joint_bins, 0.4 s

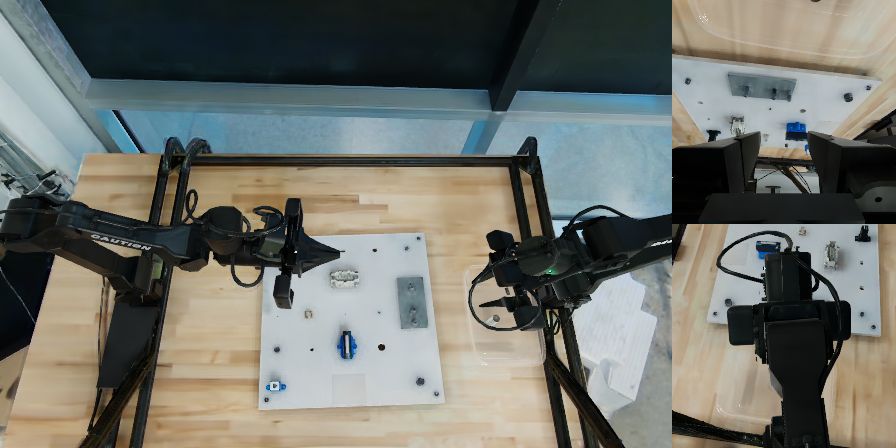R joints 13 39 39 -51 2 1, 207 41 177, 62 11 -77, -19 98 -1, 43. Camera 487 312 1042, 0 -43 -90, -100 -1 0

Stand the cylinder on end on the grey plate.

165 136 114 93 130 149 134
